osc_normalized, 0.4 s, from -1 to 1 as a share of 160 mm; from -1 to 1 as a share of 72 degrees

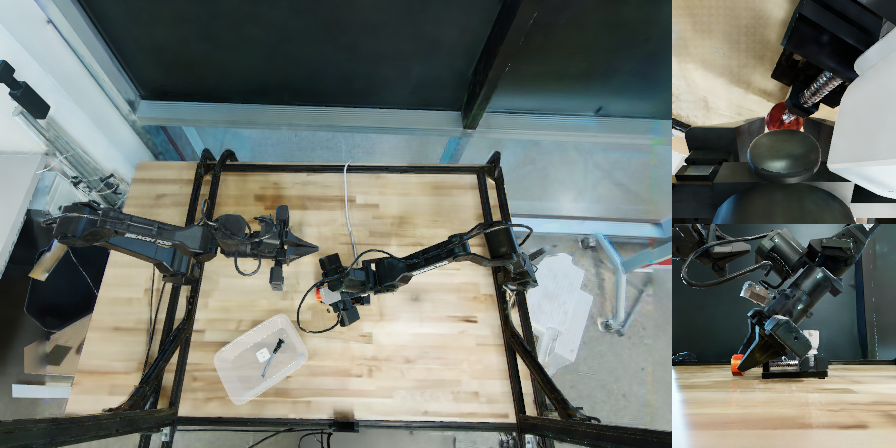R 529 51 27, 67 0 -74, -34 89 -31, 38. Camera 482 298 1030, 1 -42 -91, -100 -2 0

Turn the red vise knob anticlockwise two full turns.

[-0.002, 0.002, 0.004, 0.397, 0.002, -0.417, 0.30]
